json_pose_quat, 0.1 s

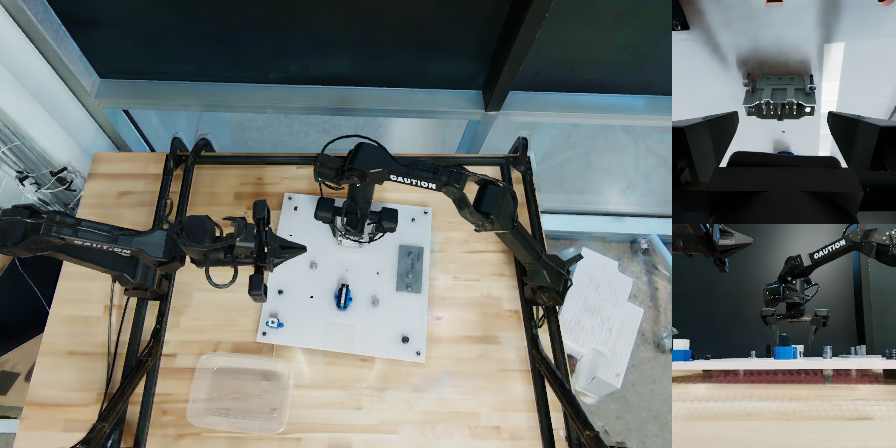R 438 -126 72, 10 35 -93, -99 16 -5, 79. Camera 467 283 1053, 1 -41 -91, -100 0 -1
{"arm": {"position": [0.438, -0.126, 0.072], "rotation": [0.155, -0.639, 0.747, 0.102], "gripper": 0.079}}

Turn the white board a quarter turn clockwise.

{"arm": {"position": [0.444, -0.130, 0.072], "rotation": [0.152, -0.660, 0.730, 0.096], "gripper": 0.080}}
